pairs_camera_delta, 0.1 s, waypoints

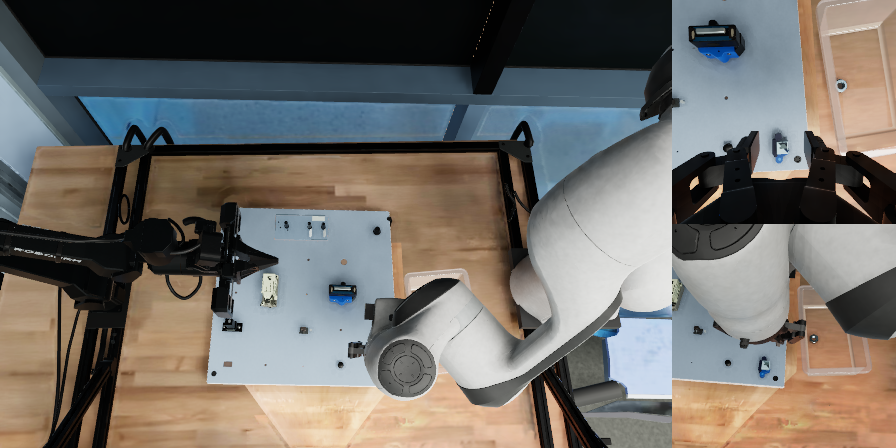R 88 229 934, 1 17 99, 100 6 -2, 40. Camera 1080, 1 -39 -92

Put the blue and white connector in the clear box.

position x=-3 y=+14 z=+10 rotation rx=+0.8 ry=+0.0 rz=+0.1
